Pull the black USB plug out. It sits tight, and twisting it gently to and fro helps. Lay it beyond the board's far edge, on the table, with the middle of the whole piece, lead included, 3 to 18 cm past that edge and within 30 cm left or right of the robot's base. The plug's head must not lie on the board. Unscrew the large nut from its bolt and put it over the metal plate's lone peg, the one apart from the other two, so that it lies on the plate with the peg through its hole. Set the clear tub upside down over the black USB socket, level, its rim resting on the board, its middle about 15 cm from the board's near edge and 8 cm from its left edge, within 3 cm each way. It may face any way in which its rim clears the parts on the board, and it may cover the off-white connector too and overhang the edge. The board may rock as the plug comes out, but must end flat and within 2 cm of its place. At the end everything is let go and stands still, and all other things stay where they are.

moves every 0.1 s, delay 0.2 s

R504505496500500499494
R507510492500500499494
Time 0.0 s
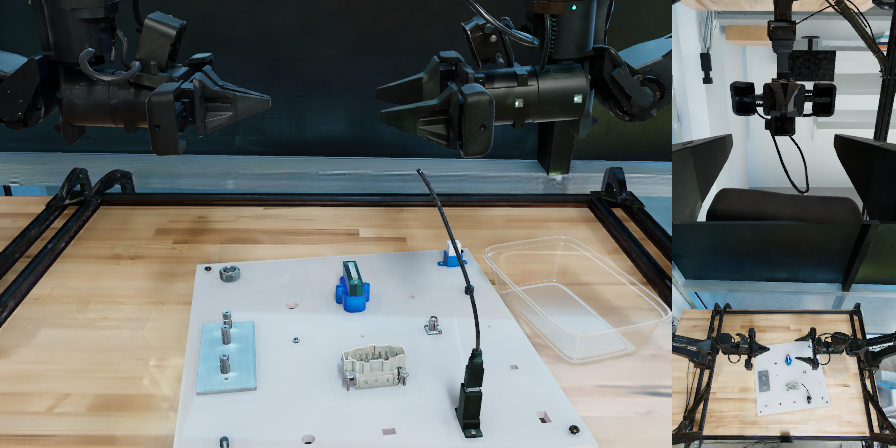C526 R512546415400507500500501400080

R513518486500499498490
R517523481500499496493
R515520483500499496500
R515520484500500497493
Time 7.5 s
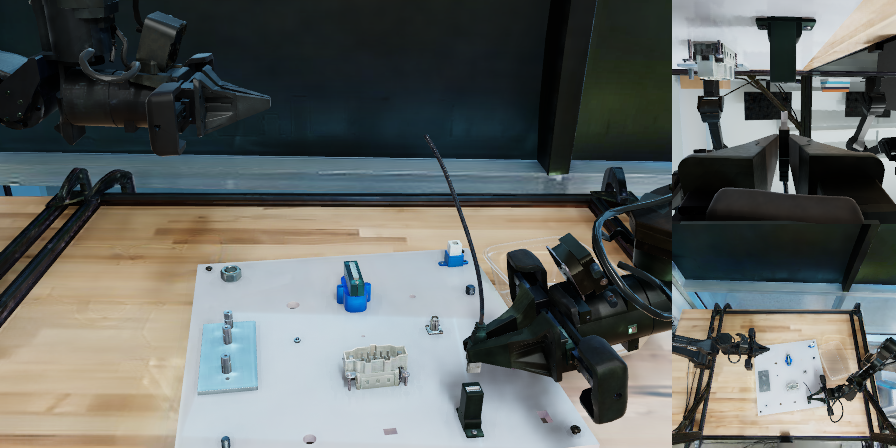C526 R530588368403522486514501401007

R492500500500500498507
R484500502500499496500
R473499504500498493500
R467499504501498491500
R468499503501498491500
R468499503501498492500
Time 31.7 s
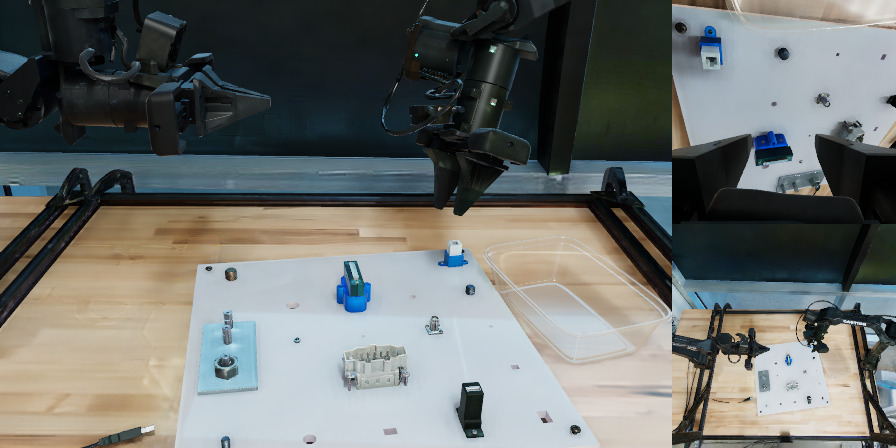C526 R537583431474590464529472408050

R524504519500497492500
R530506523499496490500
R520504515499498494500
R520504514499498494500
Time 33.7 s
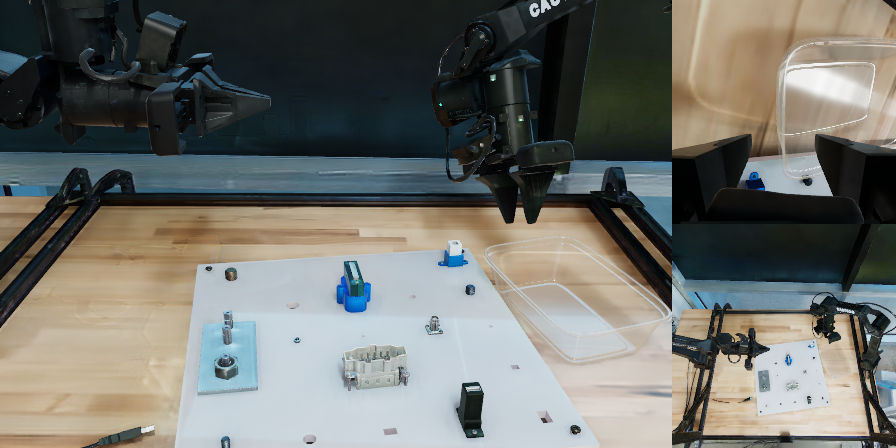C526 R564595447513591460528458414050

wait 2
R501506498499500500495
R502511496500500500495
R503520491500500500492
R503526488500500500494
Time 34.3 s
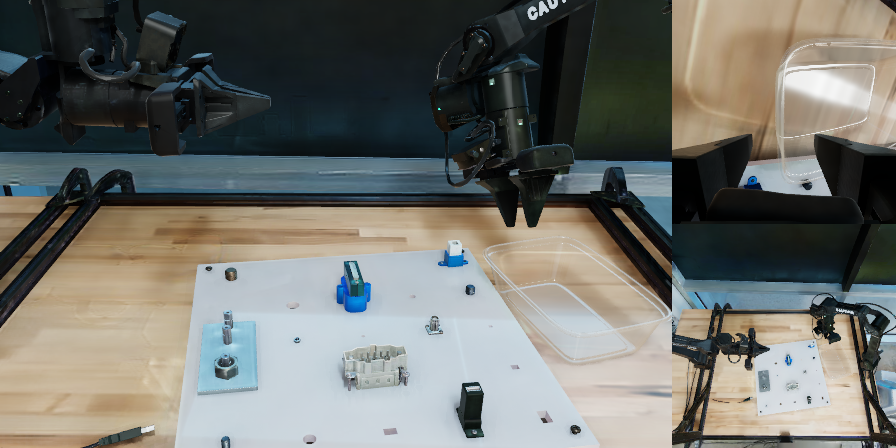C526 R564596447514590460528457414047

R503523490
R502517493
R502508496500500500460
R501503499500500500460
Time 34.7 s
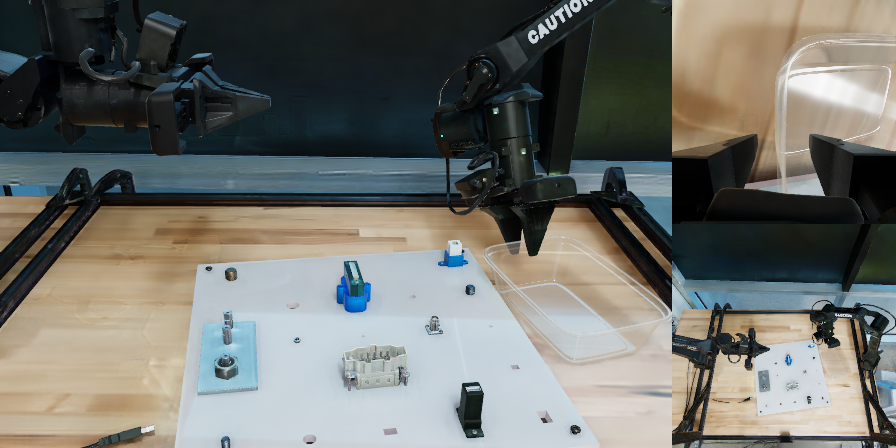C526 R565604443514591460528458414041

R500500500500500500474
R500500500500500500494
hold
hold
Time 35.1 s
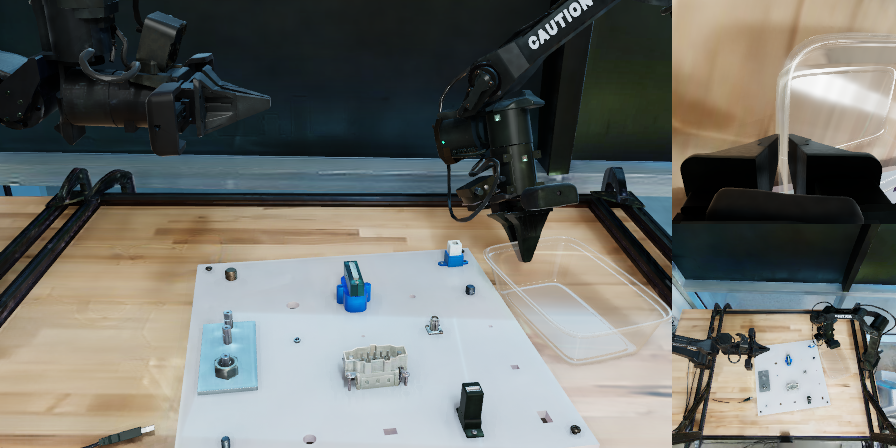C526 R566606442514591460528458414005

hold
R499492498500499501496
R497484496501499503496
R494469491504497506496
R492460487506496509496
R492458481507495512496
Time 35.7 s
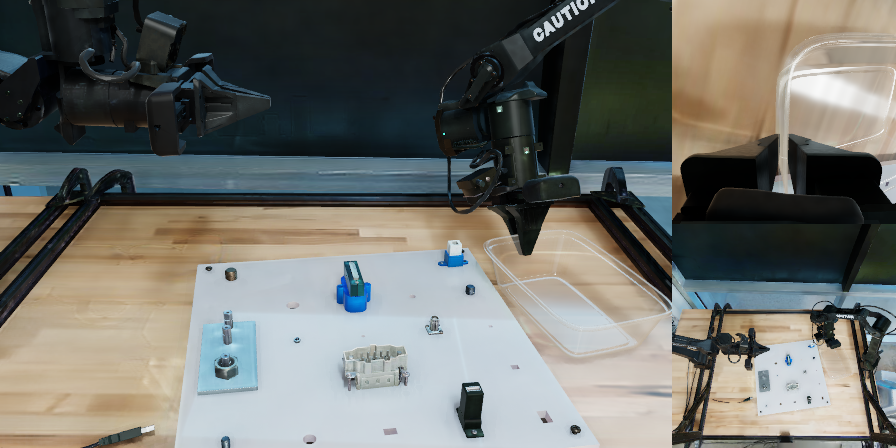C526 R565602441511592461531460414005

R493462478508494514496
R493467474509493515496
R493469473510493516496
R493470473510493516496
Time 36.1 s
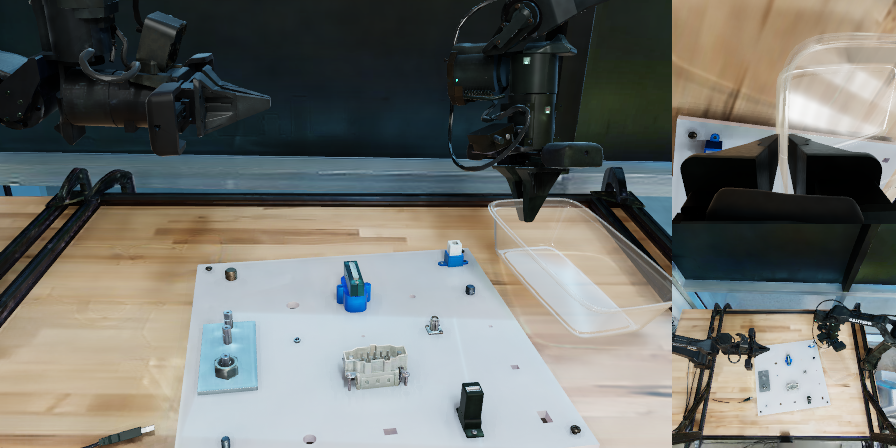C526 R561586434498596472543475413005

R493470473510493516496
R493470473510493516496
R493470473509493516496
R493469473509493516496
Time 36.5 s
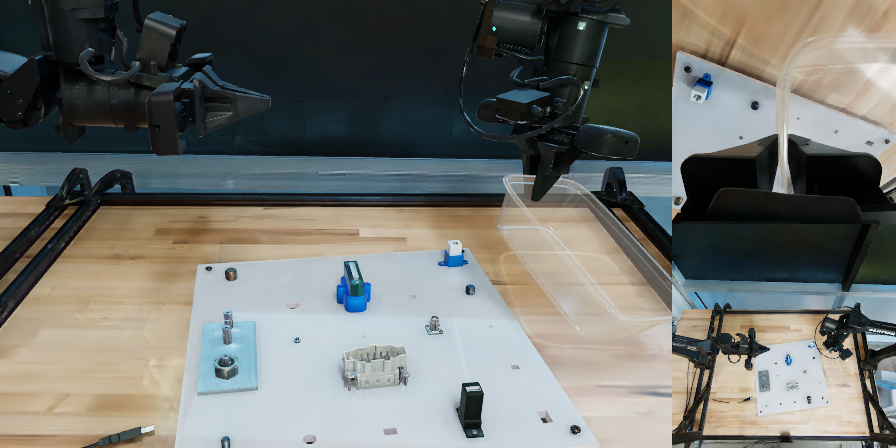C526 R559576424482597483554495416005

R493469473510493516496
R492469473510493517496
R492469473510493517496
R493470474509493516496
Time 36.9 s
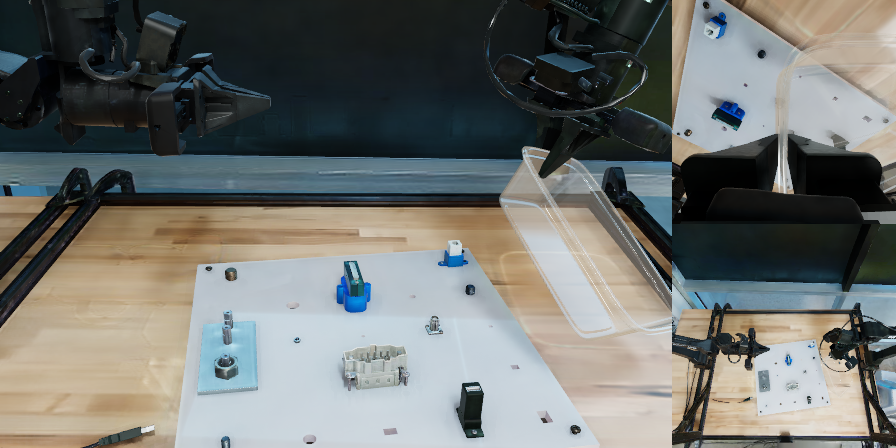C526 R556564413462592493561519423005

R493471474509493516496
R493477476510493516496
R493483476510493517496
R494489478510494517496
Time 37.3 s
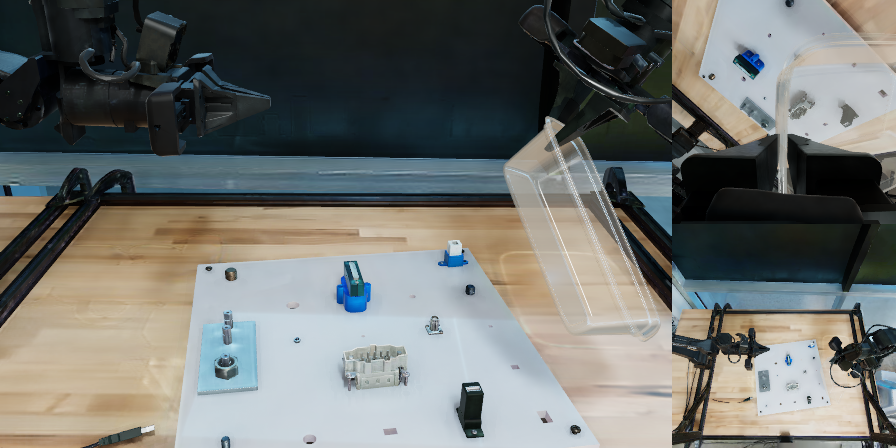C526 R552551401440580500561546435005

R494493479509494516496
R494494479509493516496
R494493479510493516496
R495493478510493516496
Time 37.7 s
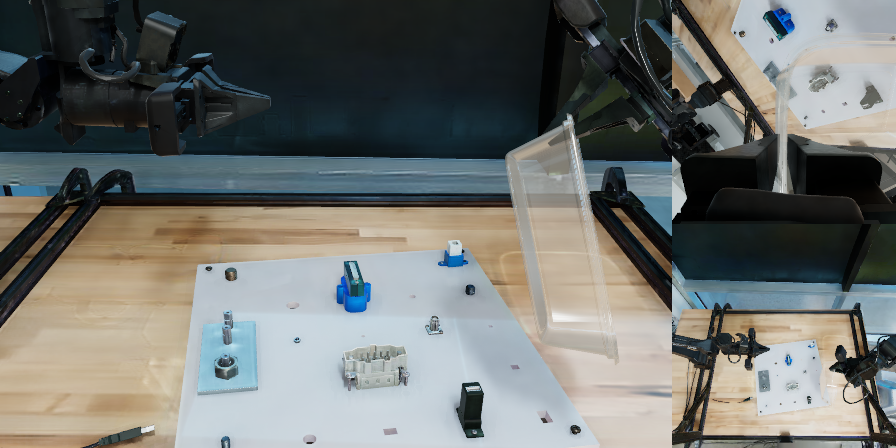C526 R549547392423564503554567448005

R495494479510494516496
R495494478510493517496
R495493478510493517496
R493494479510493516496
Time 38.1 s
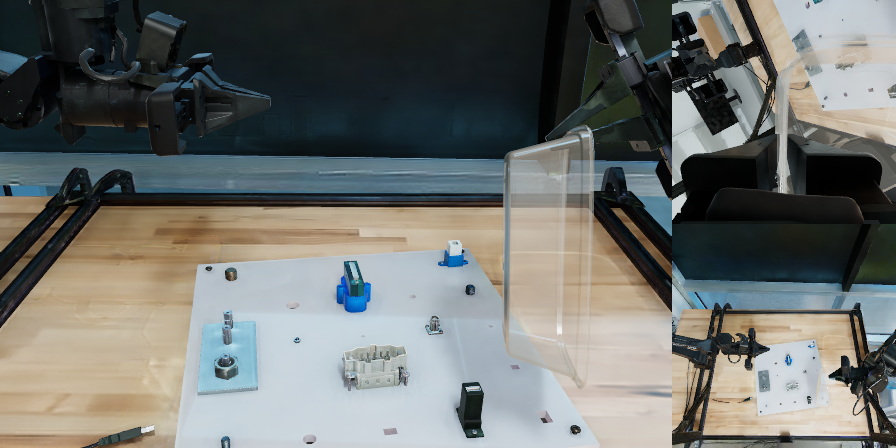C526 R547544383411545503541584464005

R491495481510494516496
R483499487510493516496
R476503493510493516496
R468506500509493516496
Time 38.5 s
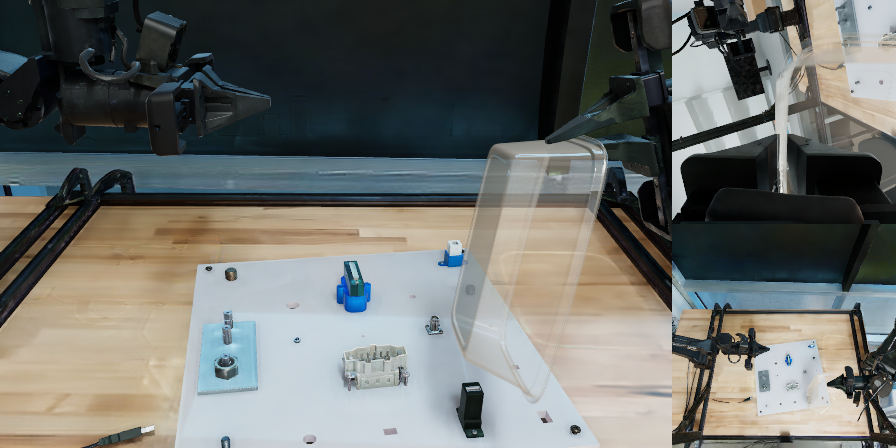C526 R543542376403523498523595480005

R466508503509494515496
R475505504506496510496
R476508501505496508496
R471512501505496509496
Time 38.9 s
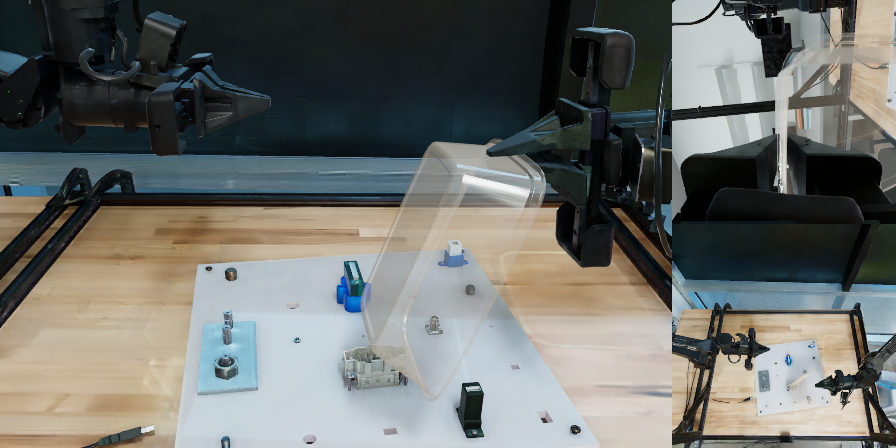C526 R531544376400503491504600493005

R479508501504497507496
R482511499502499503496
R480514497
R482513498
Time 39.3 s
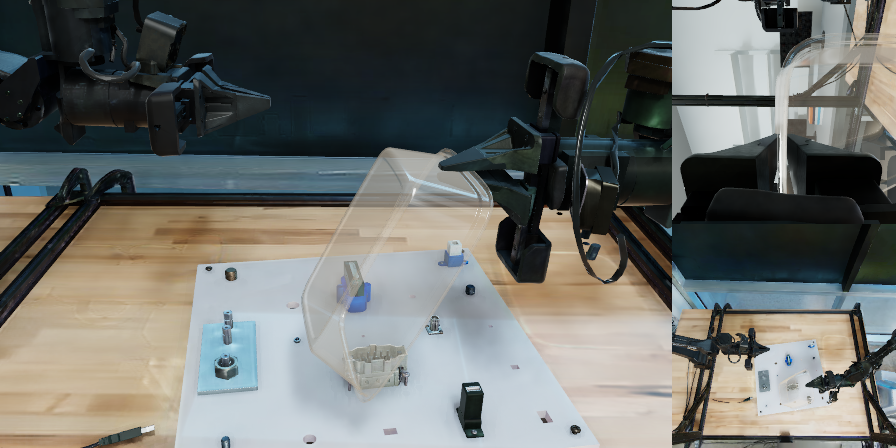C526 R522548376401495487495600499005

R486511497
R487510498
R489508498
R491506499
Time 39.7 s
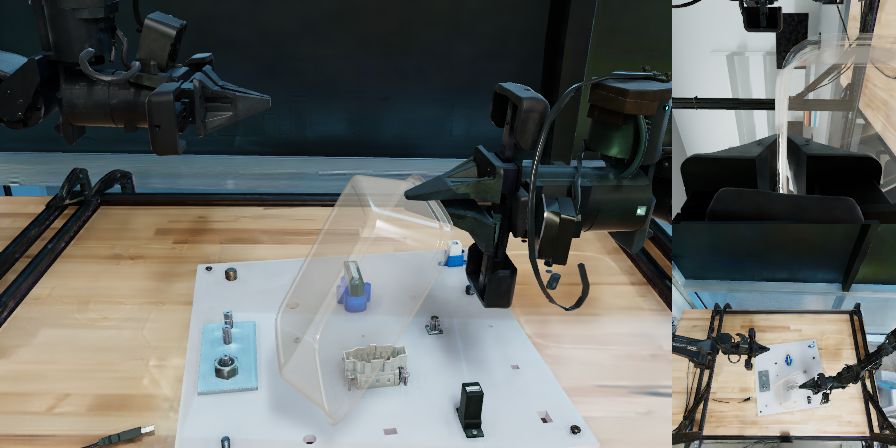C526 R515554375401495487495600500005

R493505499
R495504499
R496503499
R495503499
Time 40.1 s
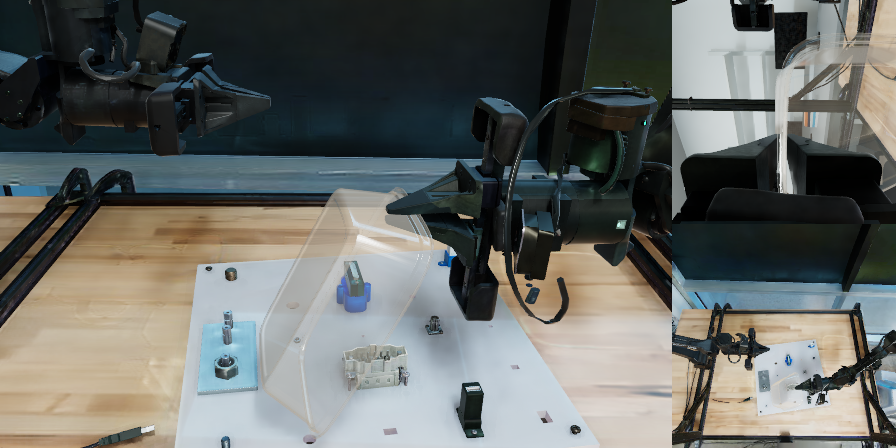C526 R511557375401495487495600500005

R495503499
R495504498
R497502499
hold
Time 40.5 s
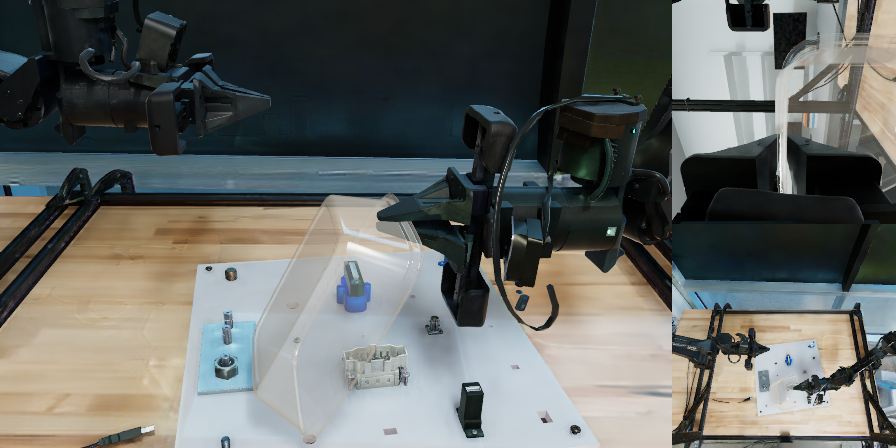C526 R510558375401495487495600500005

hold
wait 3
R502503499500500501496
R504505499500500503496
R506508499500501503496
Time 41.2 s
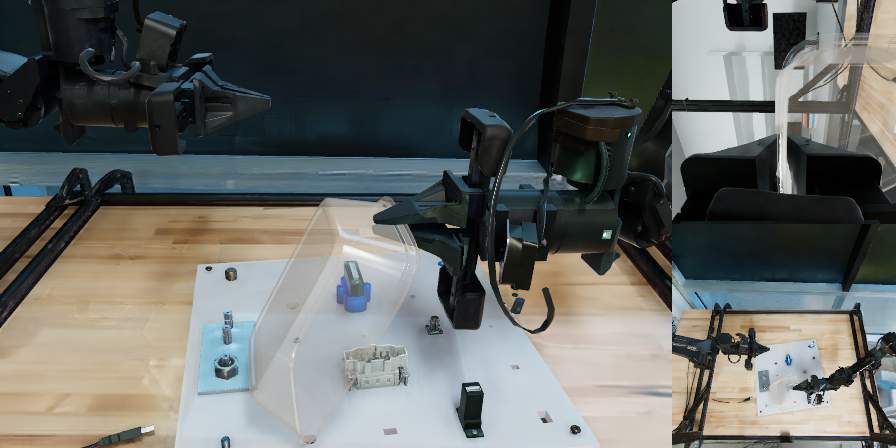C526 R509559375401495487495600499005

R506508499499501503496
R510510500500501498496
R514511502501500494496
R520514503502499488520
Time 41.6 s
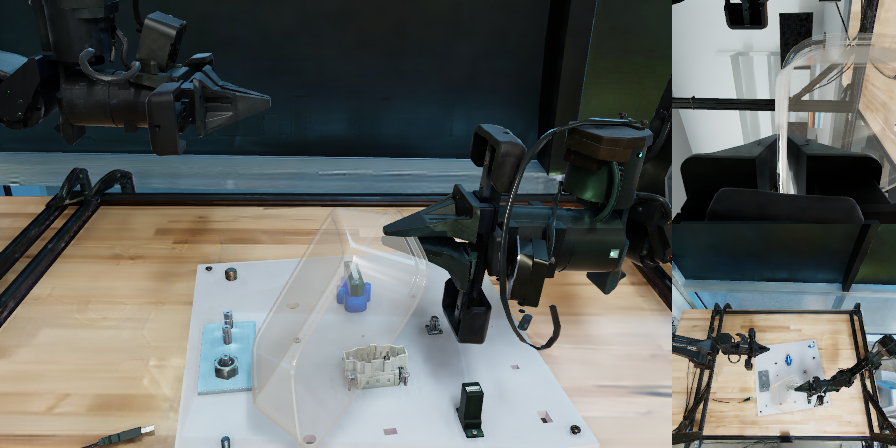C526 R511561374401491487491600499005

R524518504503500483519
R523524503504500480540
R520523503503500480531
R517527503503500480540
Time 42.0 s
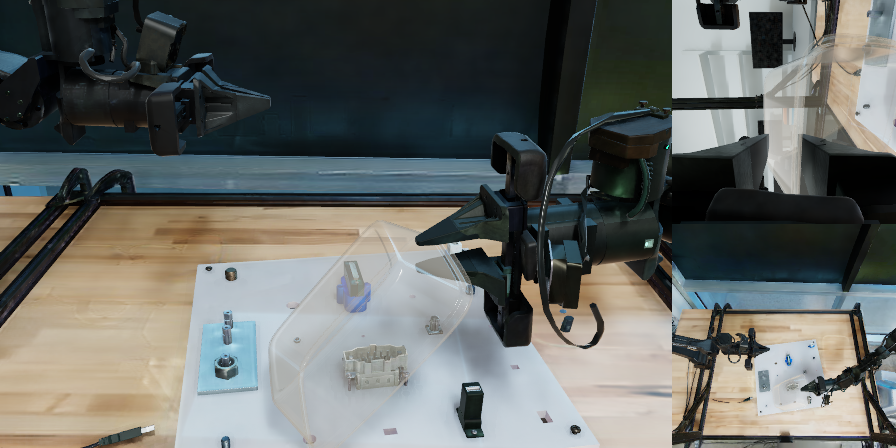C526 R520567375401510487509600502028

R514531502503500480527
R512534501502499482519
R510536501502499483507
R506523501502500490500
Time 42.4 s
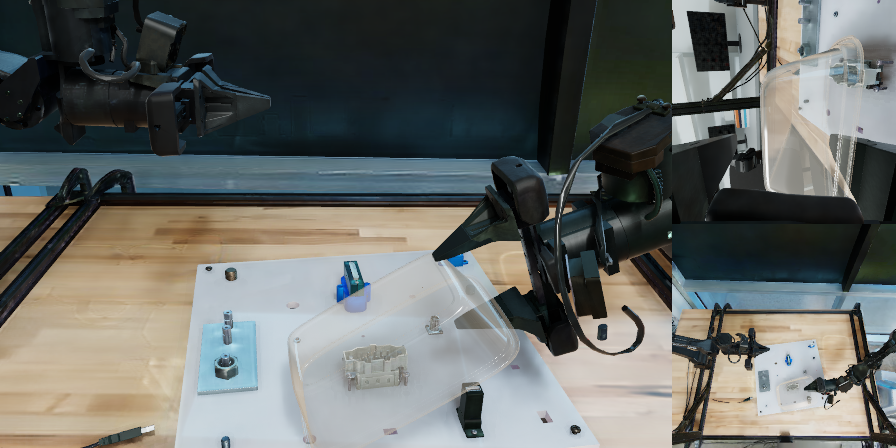C526 R526578376408536488536593505075

R505519501501500493500
R507523501501500492500
R508524502501500493500
R508522501501500496500
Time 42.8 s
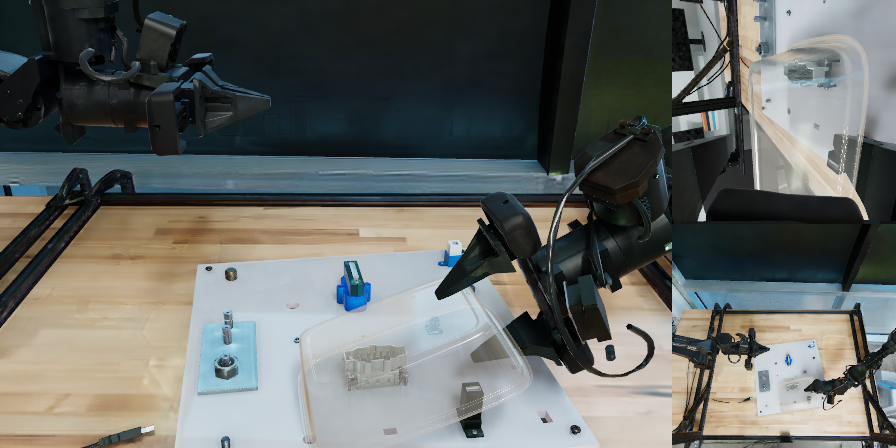C526 R529588376414550488549587507079

R509519502
R511517502
R515511502
R518506502
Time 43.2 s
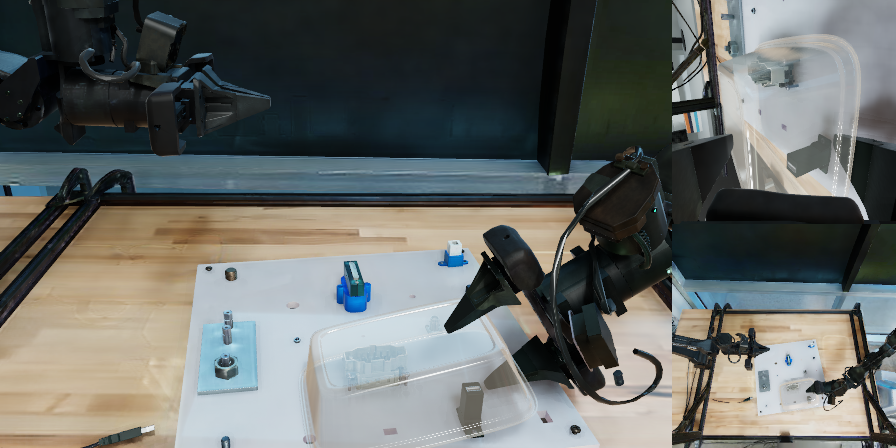C526 R533596377417554488554584507079

R522500504501500498500
R524494504501500497500
R523479504501500493500
R521466505501500489500
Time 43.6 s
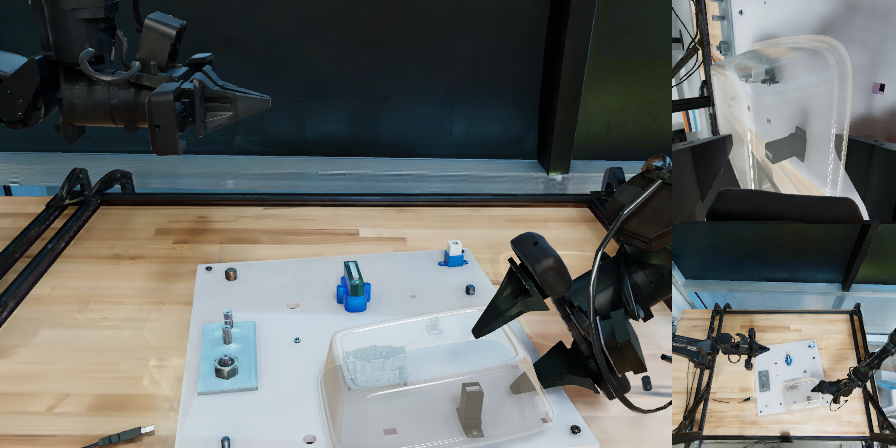C526 R540597378417555488555583508080

R517467505502500489500
R513473502502500492500
R507487501501500496500
R502496501
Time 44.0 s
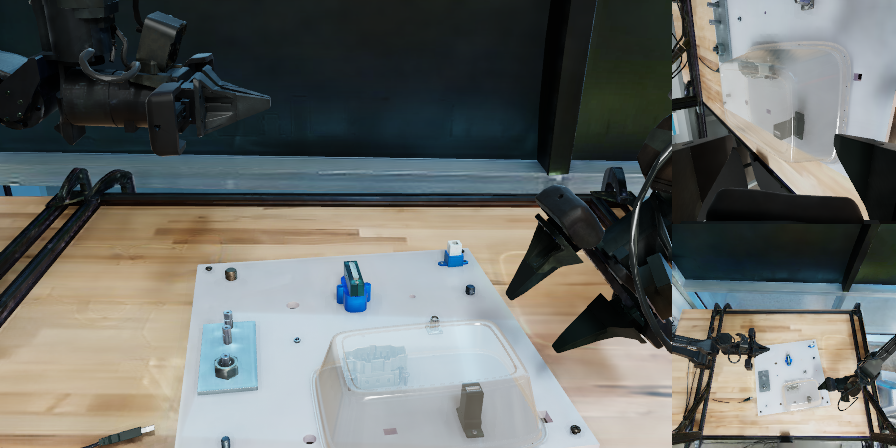C526 R547587379425565489564576509080

hold
hold
hold
hold
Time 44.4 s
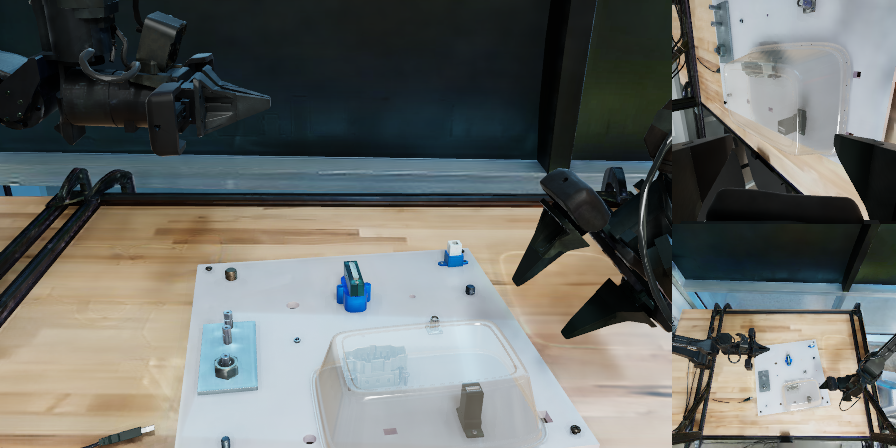C526 R549583379426567490566574509080

hold
hold
hold
hold
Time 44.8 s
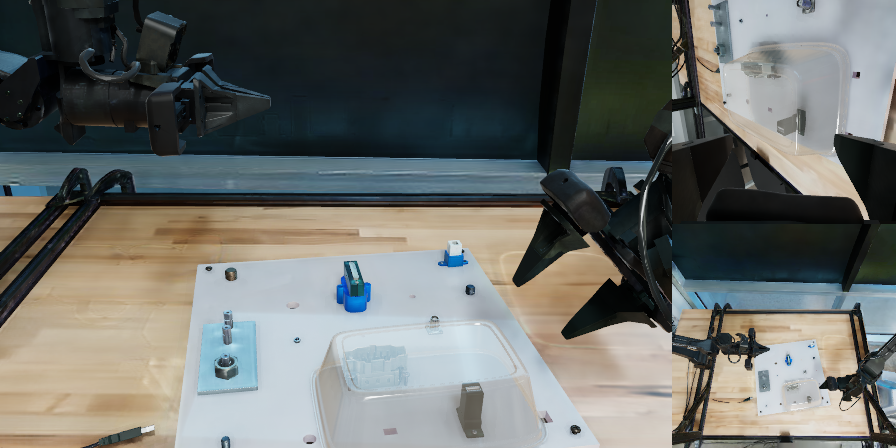C526 R549583379427567490567574509080

hold
hold
hold
hold
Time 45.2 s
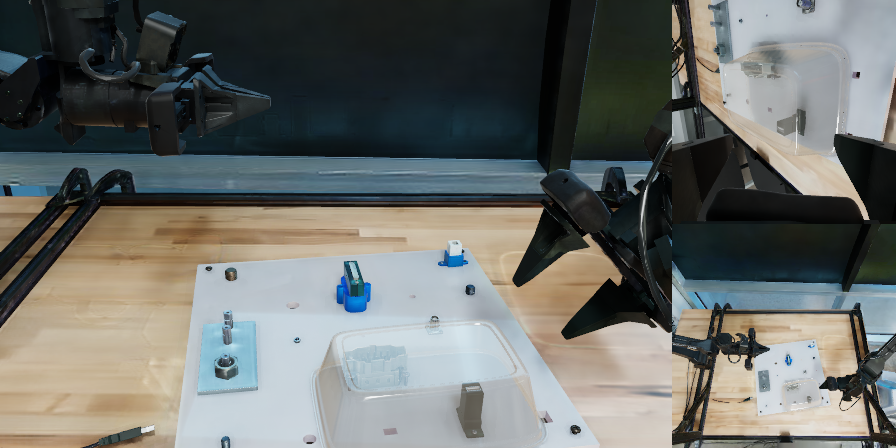C526 R549583379427567490567574509080

hold
hold
hold
hold
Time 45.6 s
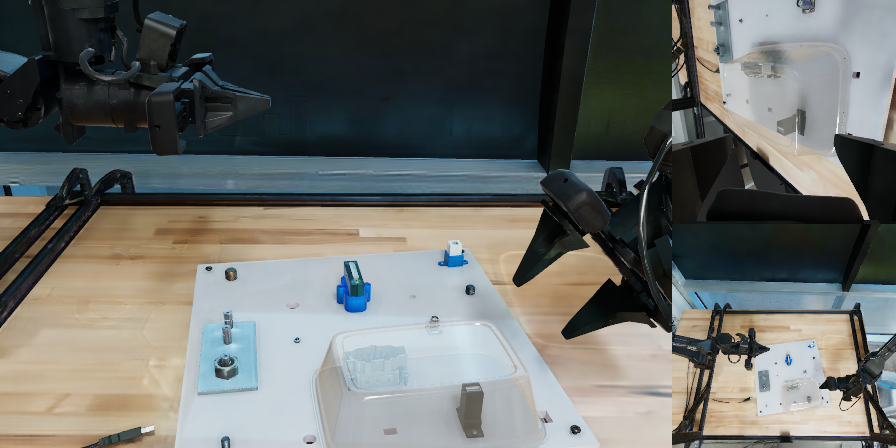C526 R549583379427567490567574509080

done
